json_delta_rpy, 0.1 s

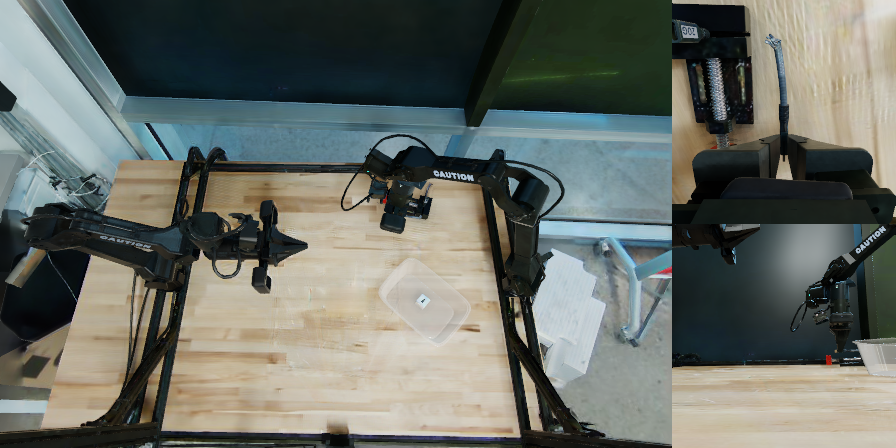R 312 -202 57, 3 0 -100, 27 96 1, 5. Camera 473 298 1041, 0 -43 -91, -100 -1 0

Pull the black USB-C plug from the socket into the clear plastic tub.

{"arm": {"position": {"x": -0.6, "y": -0.5, "z": -2.0}, "rotation": {"roll": 0.0, "pitch": 0.0, "yaw": -0.1}, "grip": 0.00}}
